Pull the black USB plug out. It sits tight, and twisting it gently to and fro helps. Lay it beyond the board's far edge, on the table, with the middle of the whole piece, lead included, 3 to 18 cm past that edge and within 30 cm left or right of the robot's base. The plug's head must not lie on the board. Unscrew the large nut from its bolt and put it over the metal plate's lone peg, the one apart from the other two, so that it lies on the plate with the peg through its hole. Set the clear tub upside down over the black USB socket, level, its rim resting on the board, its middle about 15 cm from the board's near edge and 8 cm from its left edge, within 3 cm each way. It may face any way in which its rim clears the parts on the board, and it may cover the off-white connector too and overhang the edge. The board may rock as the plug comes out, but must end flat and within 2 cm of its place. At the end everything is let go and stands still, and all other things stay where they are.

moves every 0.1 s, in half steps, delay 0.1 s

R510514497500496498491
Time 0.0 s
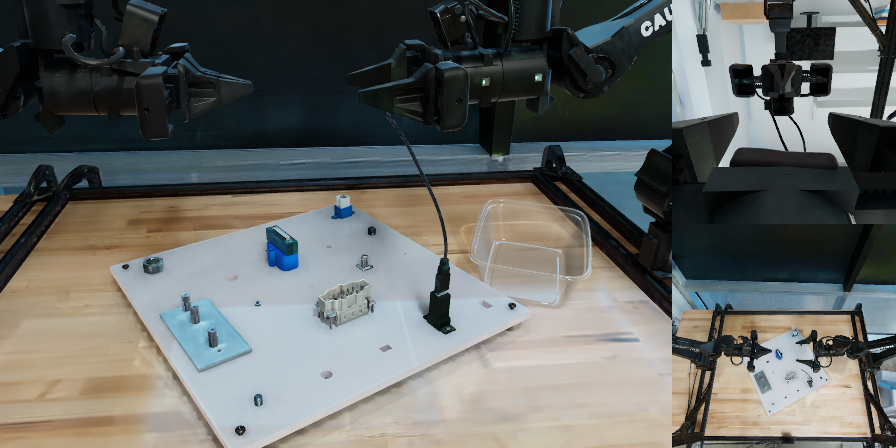C526 R504537408401506488512498401080

R519528496502492496491
R531550491505486492486
R539560490505482490490
R541562488505482490494
R541562488503482490490
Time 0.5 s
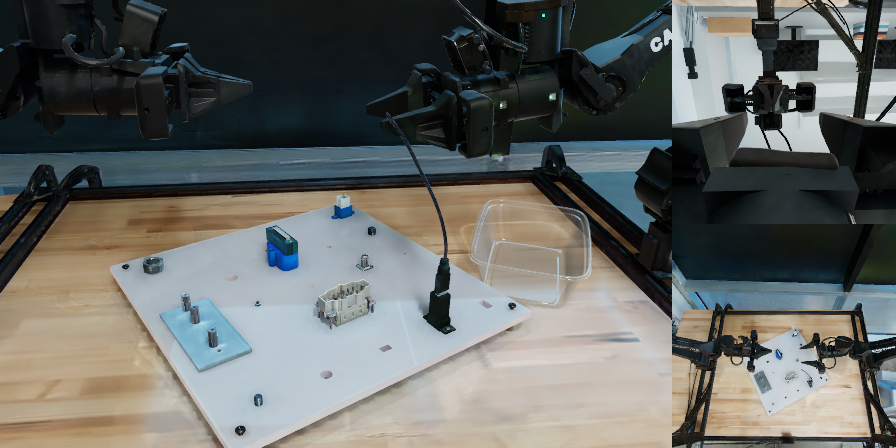C526 R511547407403511479521499402064

R543562488503482490491
R543564490505482490494
R531546491505486494500
R531544491503486494491
R537552490503484492491
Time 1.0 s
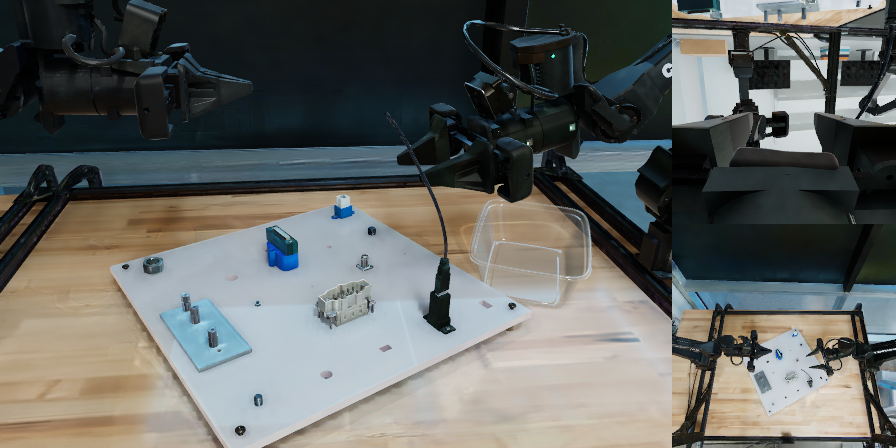C526 R521560405408518466534500406053

R543564488505482490494
R529544493505486494500
R524544484502486496500
R527552475500484496500
R529554471500484496500
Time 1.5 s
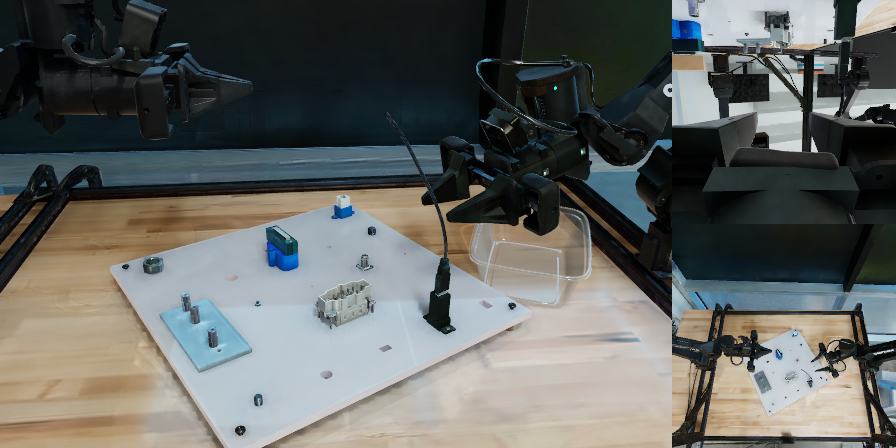C526 R529572402414524455546499411046

R515542469500490500495
R505530468500492502495
R503522472500494502500
R502520478
R502516480498496500500
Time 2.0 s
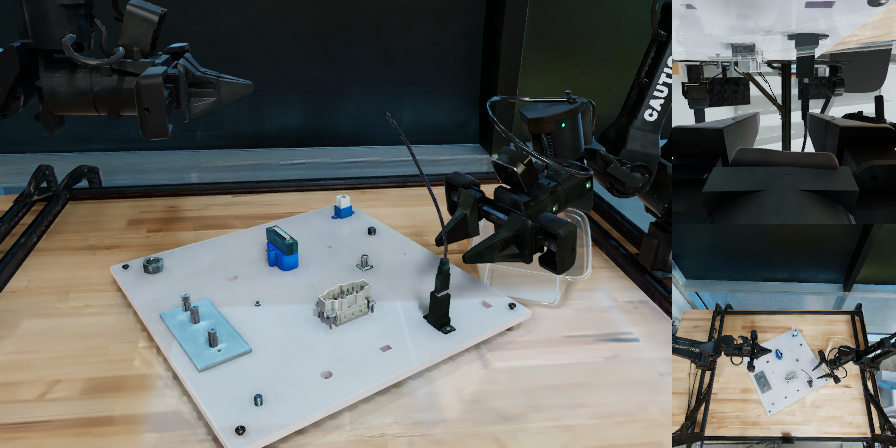C526 R532580394418523448553499415042

R501512488
R501508490
R501508490500498502500
R503508488
R501508488
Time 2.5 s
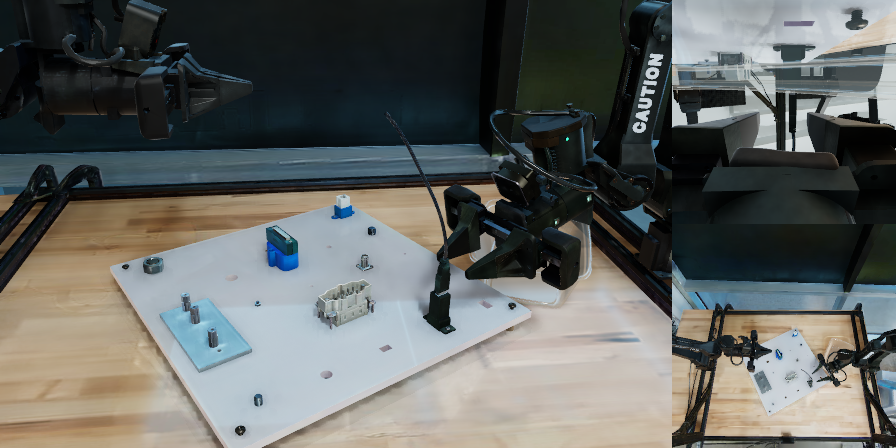C526 R532583391418522446555499416042

R501510490500498500500
R501508494
R500502496
hold
hold
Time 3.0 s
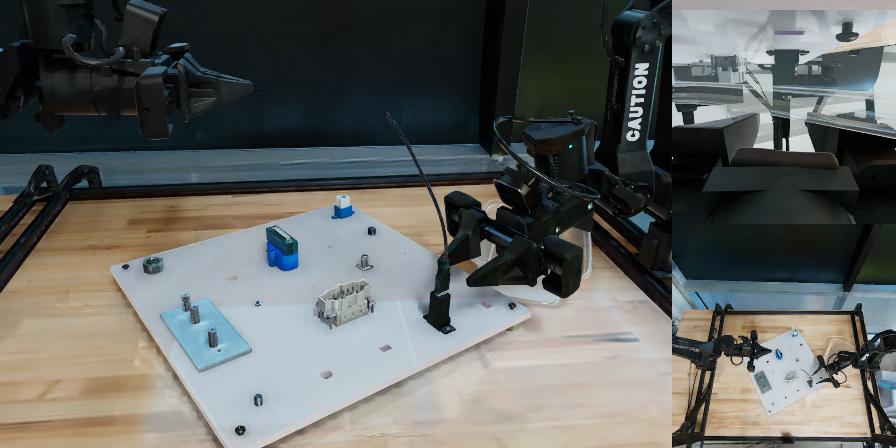C526 R532584390419522446556500417042

hold
hold
R494502495500500500488
R489500491498500500488
R478500484498500500485
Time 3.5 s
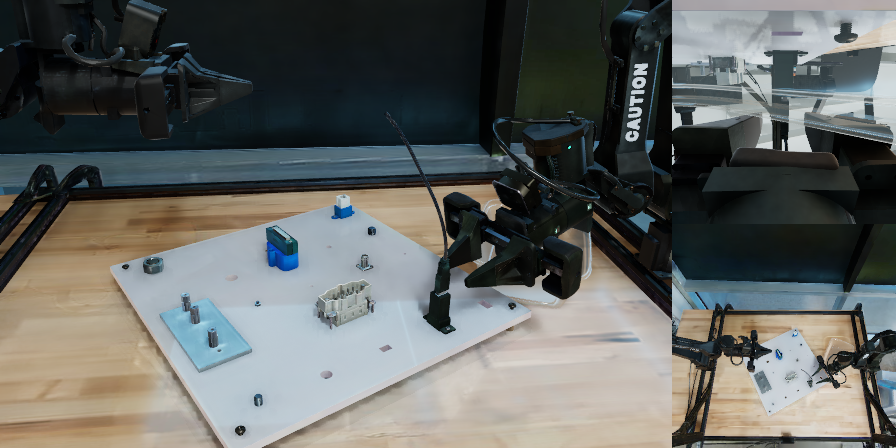C526 R532584389419522445556500417037

R470502479500502500492
R474502481500502500495
R481500488
R490502495500500500477
R496502498500500500477
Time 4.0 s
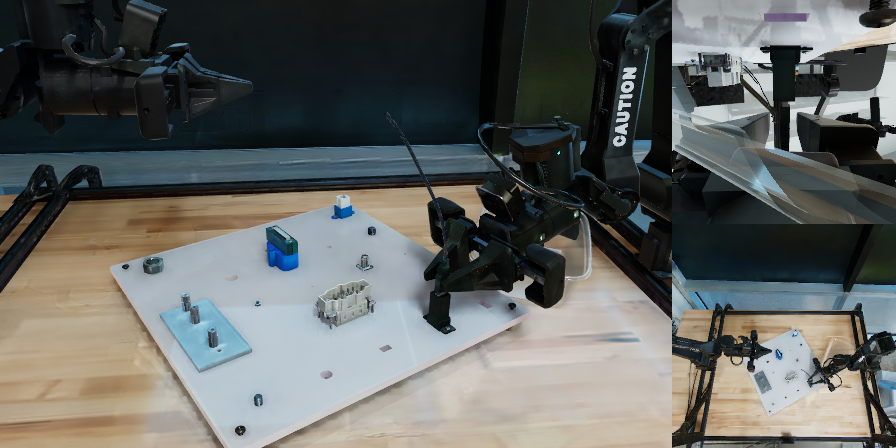C526 R526584385418521446555499416017

R500502500500500500489
R500502500500500498494
R500500500500500498494
R500500500500500500494
R500498500500490500494
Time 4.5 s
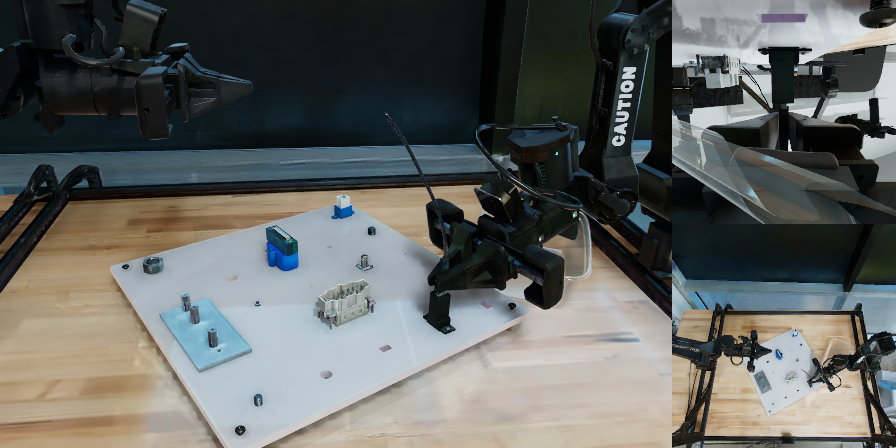C526 R526584385419522446555499417007

R502496500502480500494
R500494500500494500494
R500492500500514502494
R498492500498526500494
R498492502498526500494
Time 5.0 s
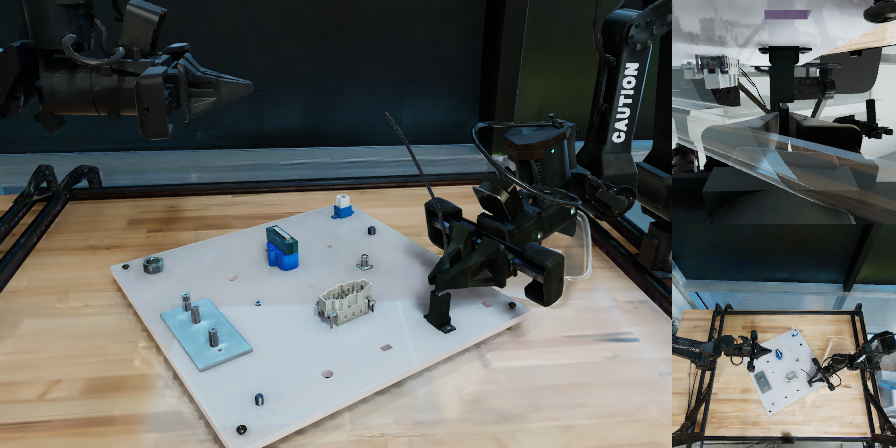C526 R526584385420523445557499418007

R498490500498504502494
R500490498500484502494
R500486498500474504494
R500486498502474504494
R498486498500494504494
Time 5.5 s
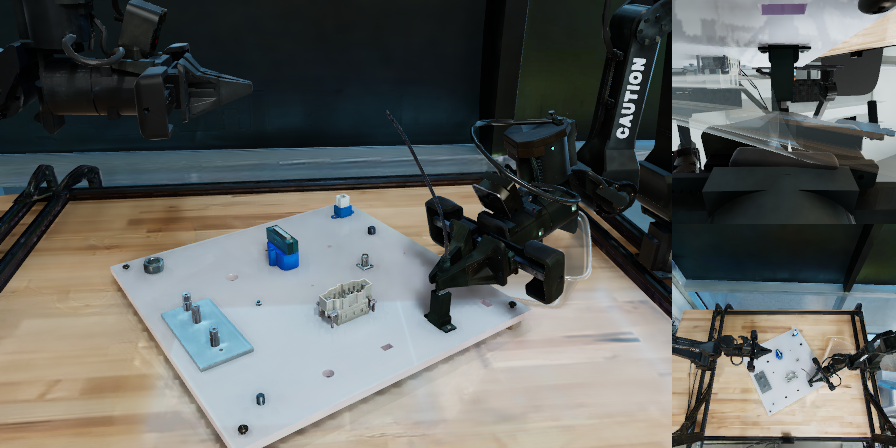C526 R526584385420524445556498417007

R496486498500514504494
R498486498498524502494
R496482502498526504494
R498484500498504504494
R498486500500486504494
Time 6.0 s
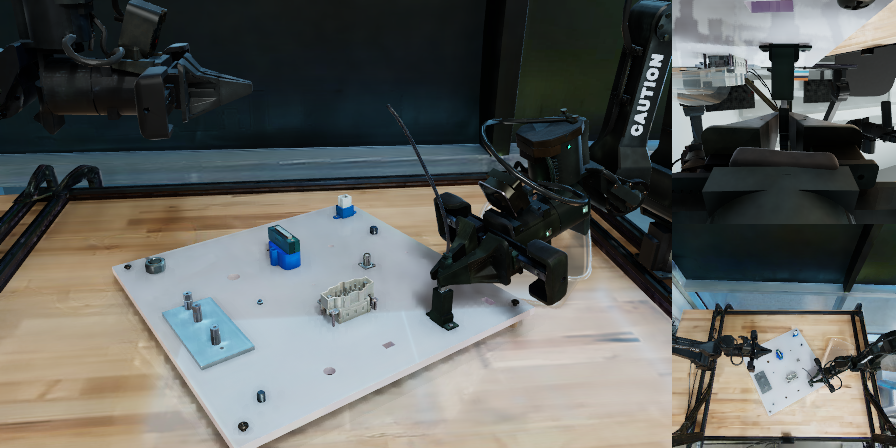C526 R527583385416525452549498413007

R498476500500484504494
R498468498500494504494
R496474498
R496486498
R496488498
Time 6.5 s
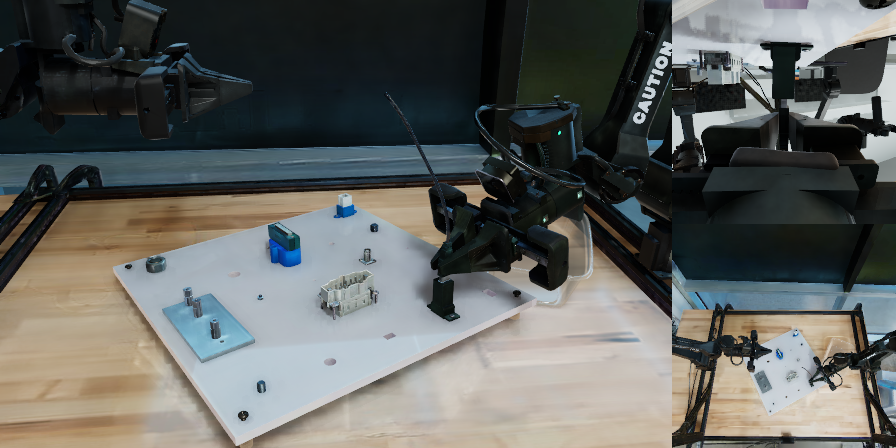C526 R527580386419525447554497416007

R496488498
R496488498
R496488500
R498490498
R496488500
R496488500
R496488500
R496488498
R496488498
R496488500
R498496500
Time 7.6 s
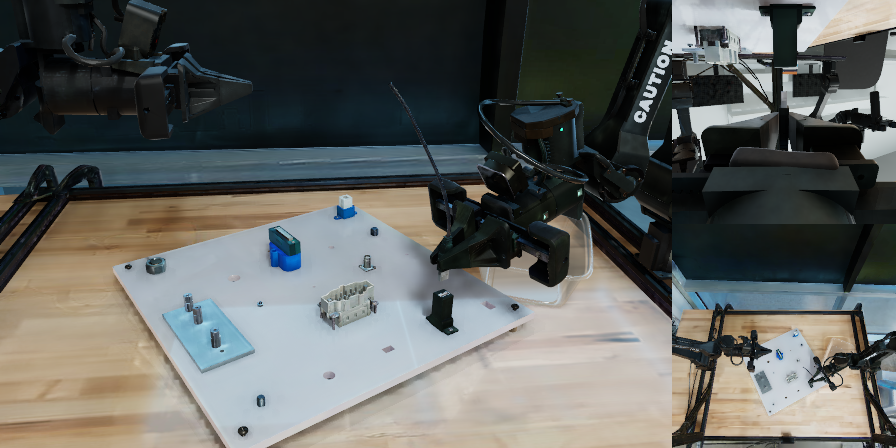C526 R526577385419522446555499417007

hold
hold
hold
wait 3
R486498495502500496507
R473498489505502492500
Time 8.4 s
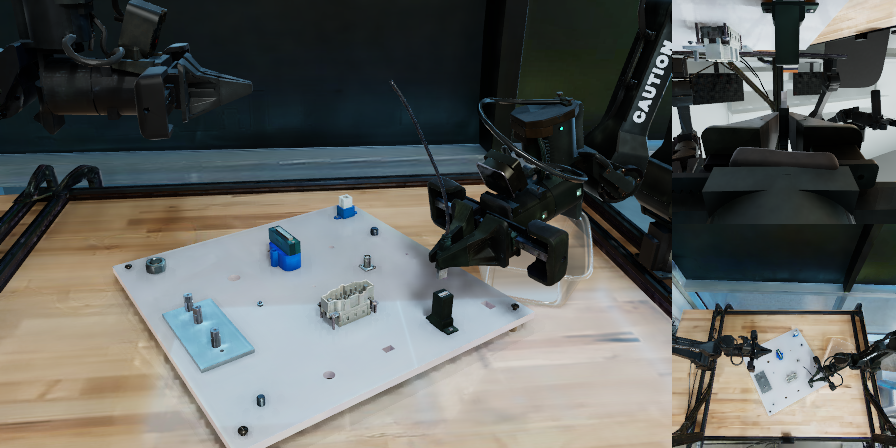C526 R526577385419522446555499417007

R452498481507502489500
R438498476510502485500
R442496478510502485500
R442500478510502485500
R436502475510502483500
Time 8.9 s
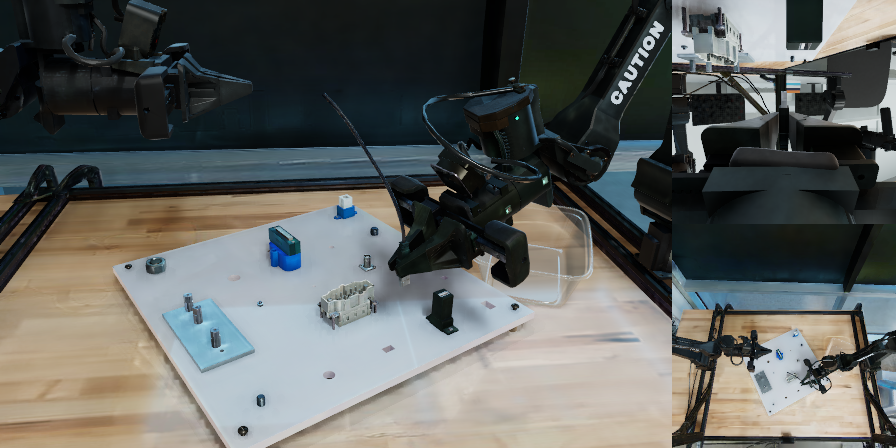C526 R515577380421533448554499416007

R430498473510502483500
R432504473510502483500
R432510473510502485500
R434514473510502485500
R434518473509500487500
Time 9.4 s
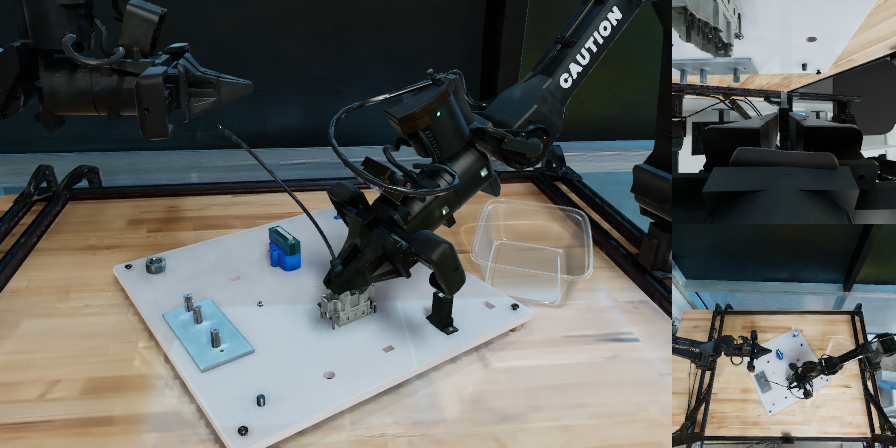C526 R497579373427550454553498415007

R436520475509500487500
R438524476509502487500
R461514486505502492500
R467512489503502492500
R465512484505500492500
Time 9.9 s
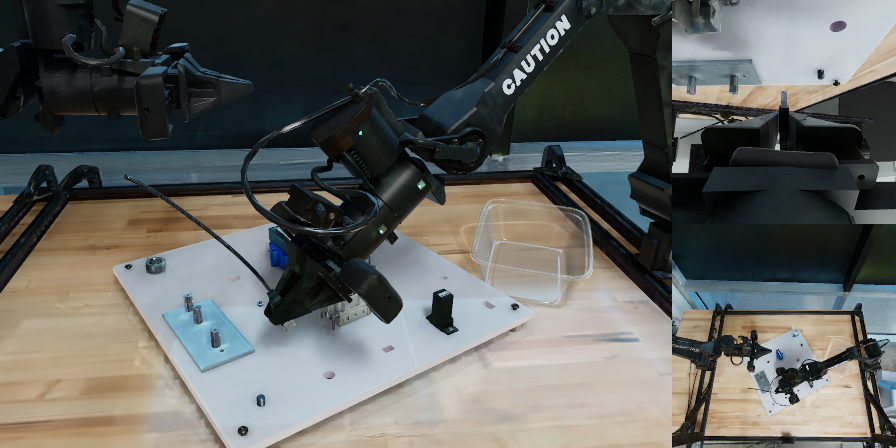C526 R484584368431559458552500414007

R463510484505500492500
R473512487505500494500
R477508492
R482506494502500496500
R486504495
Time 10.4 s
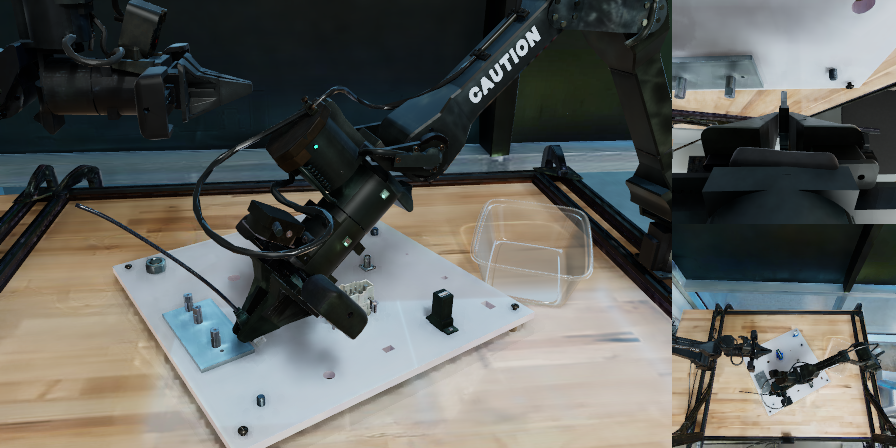C526 R476588365435564460551499414007

R488506495
R490504495502500498500
R490504495
R488504497502500496500
R488504497
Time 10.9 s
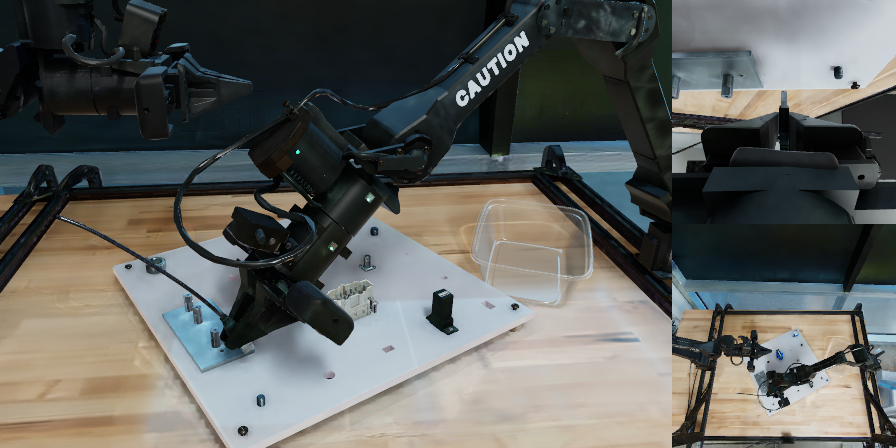C526 R473589364436566461551499414007

R494502497
hold
hold
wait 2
R490510495500502498509
R479518488
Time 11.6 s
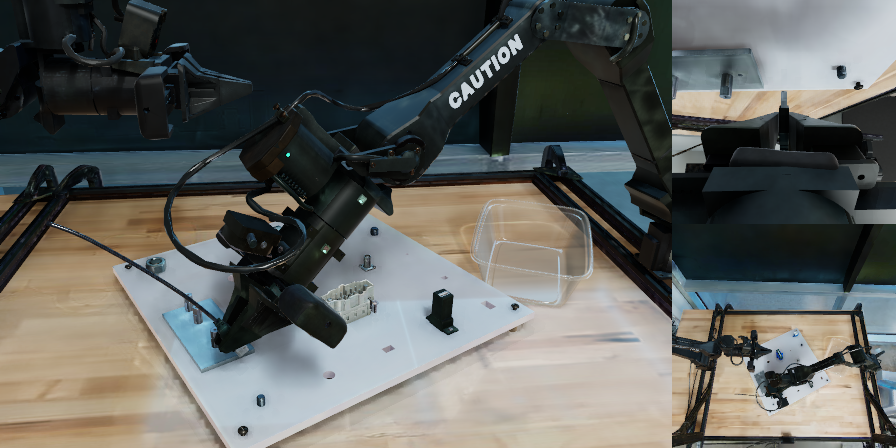C526 R472589363437567461552499414007

R476524483
R475526485
R475520487
R477514488
R477514488
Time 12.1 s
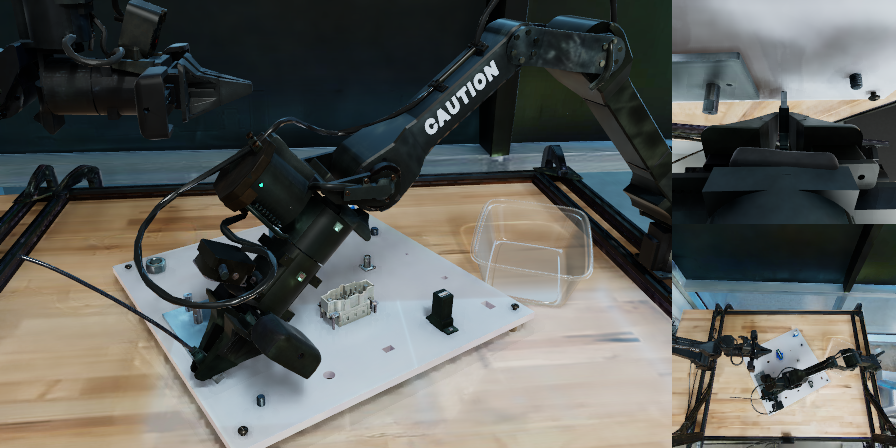C526 R467595360437568462551499414007

R479518488
R479520486
R477520486
R472514483
R470508483
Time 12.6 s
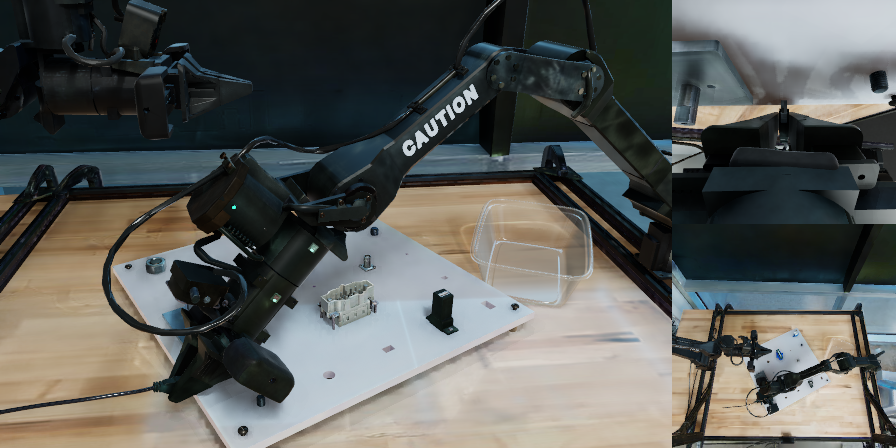C526 R460599356437567462551499414008

R481504490
R485510490
R483512490
R485512492
R486510495
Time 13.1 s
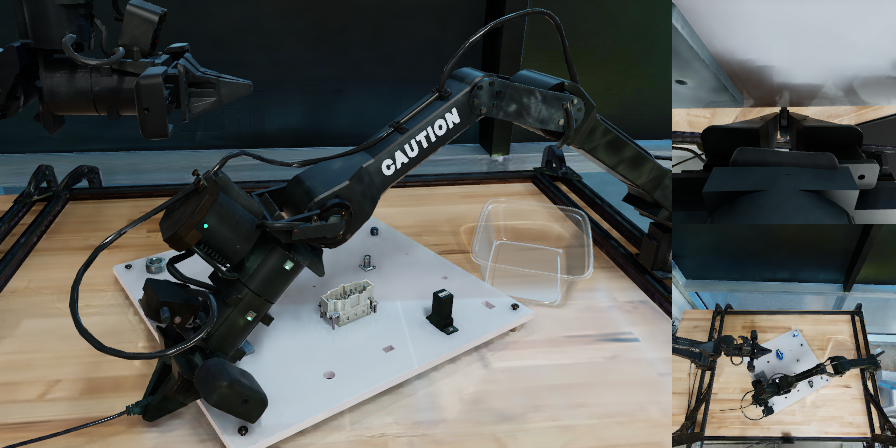C526 R455601353437568462551499414008

R492506495
R494506495
R492506497
R490508495
R491508493
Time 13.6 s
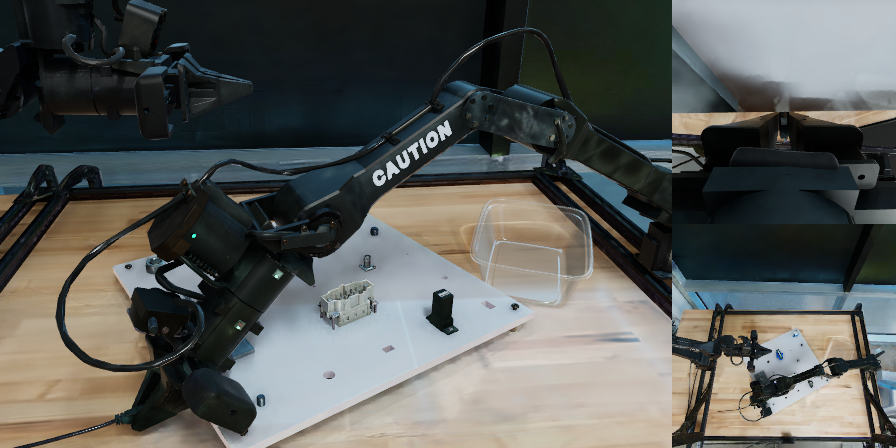C526 R453603352437568462551499414008

R492506497
R498504500
hold
hold
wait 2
R500500500500500500517
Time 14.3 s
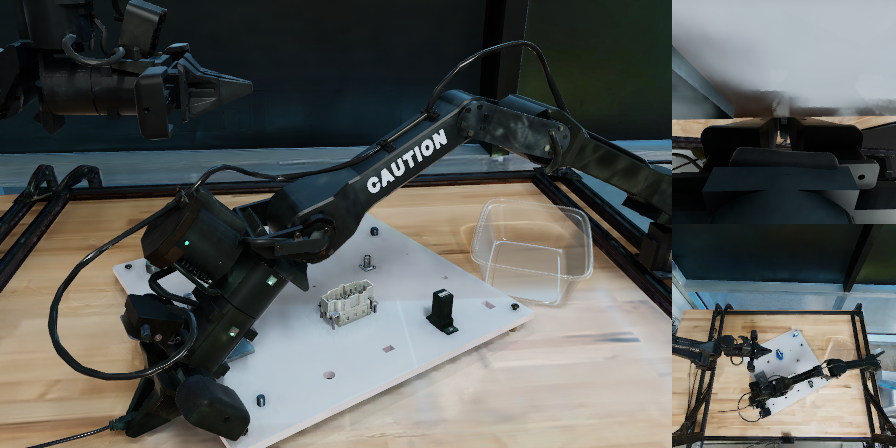C526 R452604351437568462551499414008

R500500500500500500517
R500500500500500500511
hold
hold
hold
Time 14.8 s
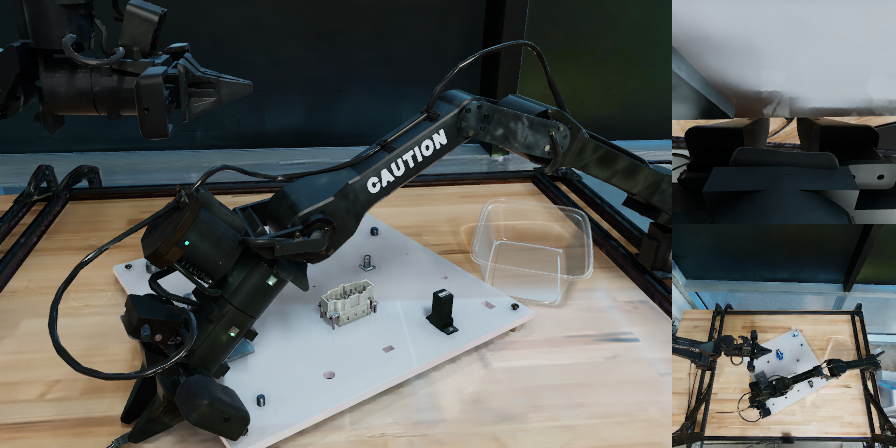C526 R452604351437568462551499414023

R506490503
R512482505
R522464516498500502500
R530448525
R536452538495506508500
R541460548495510514500
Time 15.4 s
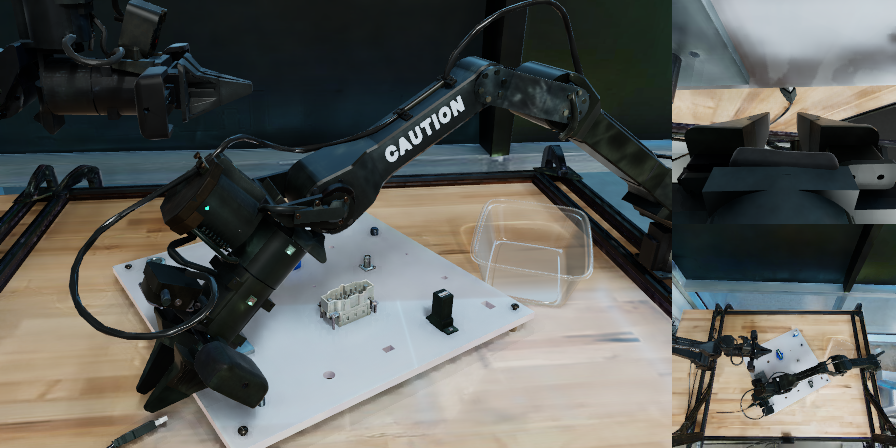C526 R457596355436567462550499414023

R536476544495510512500
R533482548495512514500
R537480554492514517500
R540482560492514519500
R538482562492514517500
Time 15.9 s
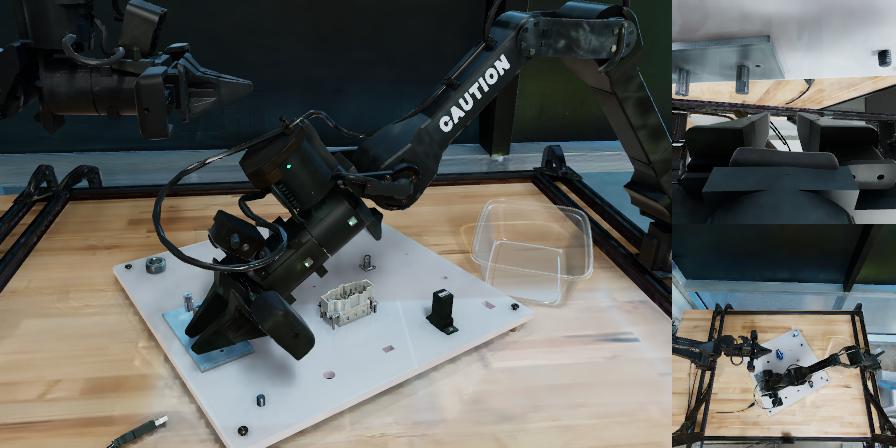C526 R466589367424555466541501409023

R536484566492516517500
R530486561492516515500
R510490563495516514510
R491494569495516510510
R486496561495514508506
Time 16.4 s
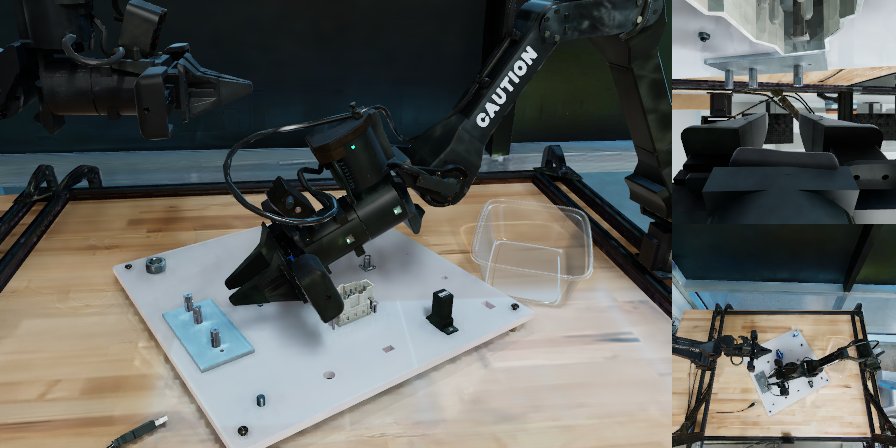C526 R471585383413542474529500404030

R476502554498512504507
R465506553500510500507
R456508562502512500500
R472506539500508500500
R474504536500508500506
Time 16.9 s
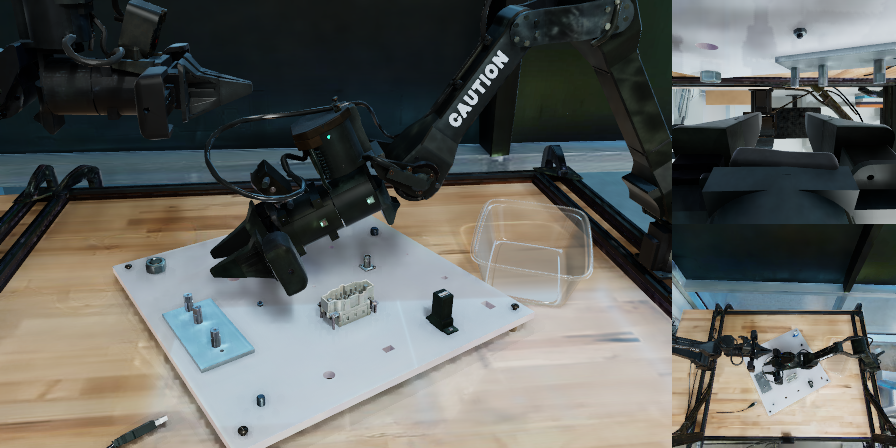C526 R463585398410540483518499402039

R465504547500510500506
R455506564500512500500
R472504539500508500500
R473506533500506498500
R466510535500506498500
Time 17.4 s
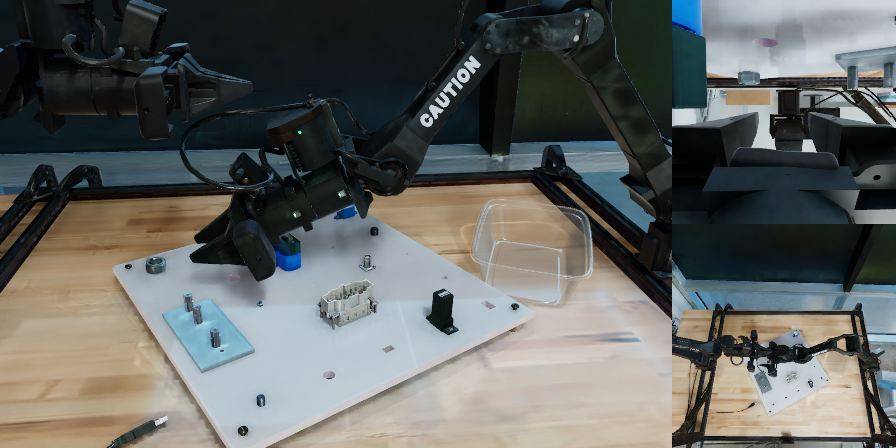C526 R456587408409540490511500401044

R464508541500506500500
R477510526500504498500
R480512514
R481512512
R481512512500502498500
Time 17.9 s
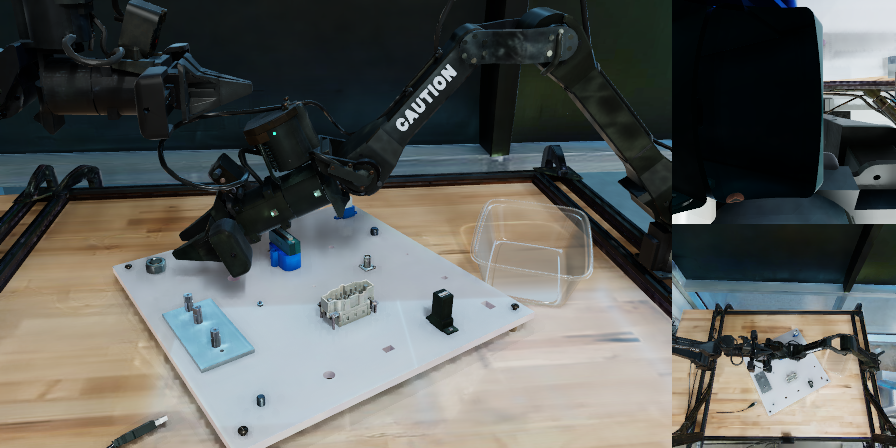C526 R449589414409541494507499400044

R485508513
R487506509
R489506505
R492508503
R491508505500500498500
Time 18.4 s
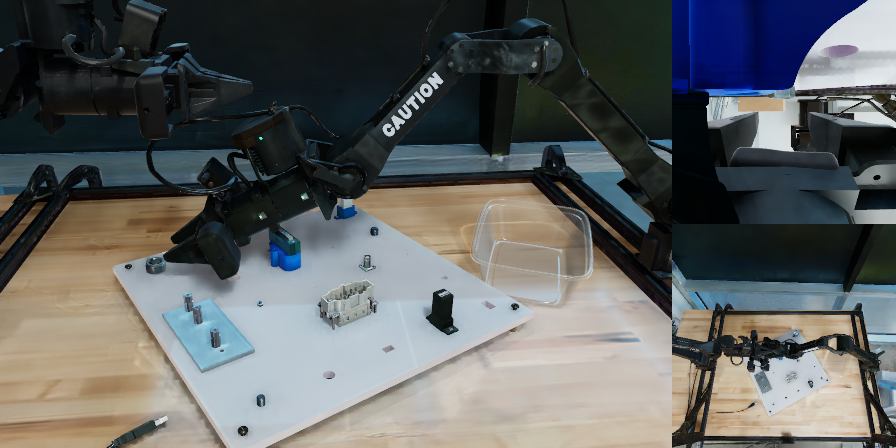C526 R445592417409542495505499400044

R489506505
R492504503
R496502502
hold
hold
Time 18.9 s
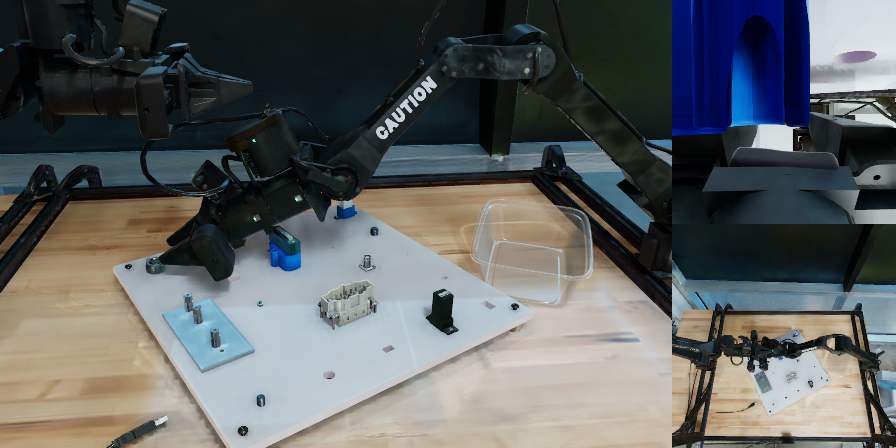C526 R444593418410542495505499400044

hold
R494504499
R488506499
R482512498500500498496
R478514498
R482510498
R486508499
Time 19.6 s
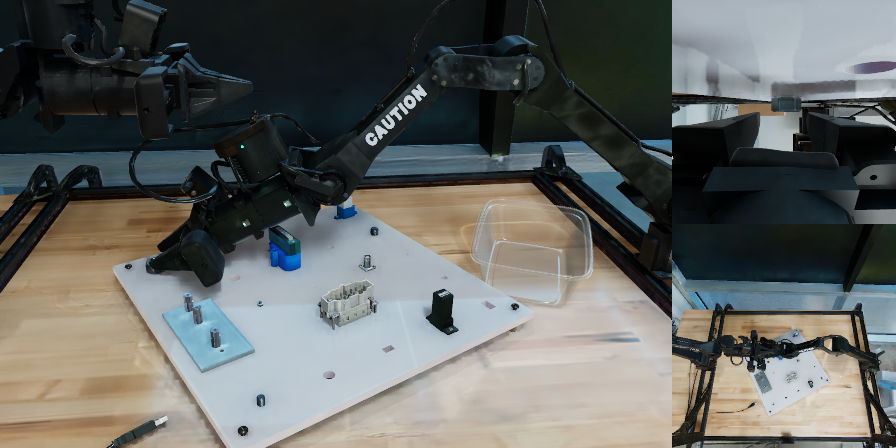C526 R440595418410543494506499400041

R488508501
R492504499
R498502500500500500470
R500502500500500500470
R500502500500500500482
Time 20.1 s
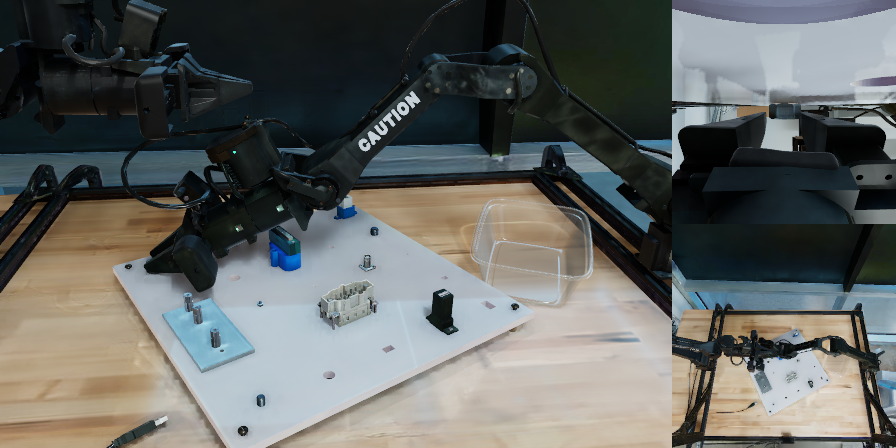C526 R438596417410543494506499400028

R500502500500500500486
R500502500500500500486
R500502500500500500486
R500502498500484500490
R500502498502468500490
R500500498502460500490
R500500496502460500490
